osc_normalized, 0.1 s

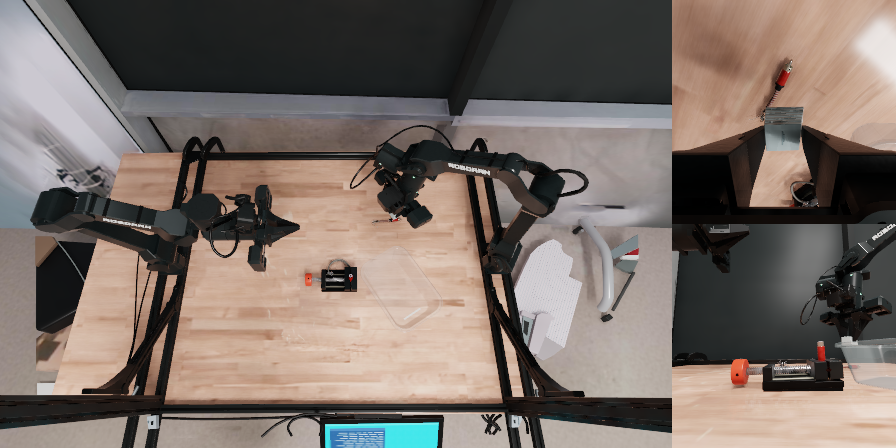R 286 -133 85, 18 11 -98, -54 84 0, 29. Camera 452 344 1028, 0 -42 -91, -100 -1 0

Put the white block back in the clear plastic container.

[-0.004, 0.112, 0.014, 0.000, 0.000, 0.000, 1.00]
